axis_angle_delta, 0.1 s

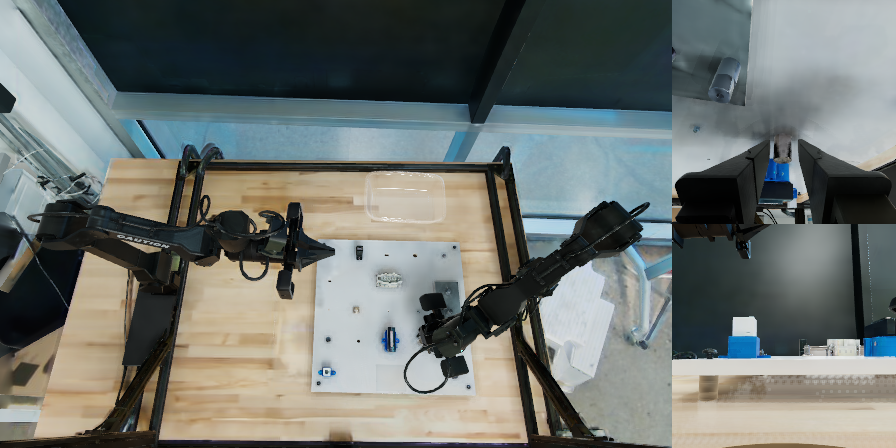R 268 142 42, 48 11 -87, -23 97 0, 25. Camera 482 304 1059, 0 -42 -91, -100 -1 1

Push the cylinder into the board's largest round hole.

position: -0.8 -0.1 1.9; rotation: -0.97 0.22 0.14 0.4; gripper: 3.7
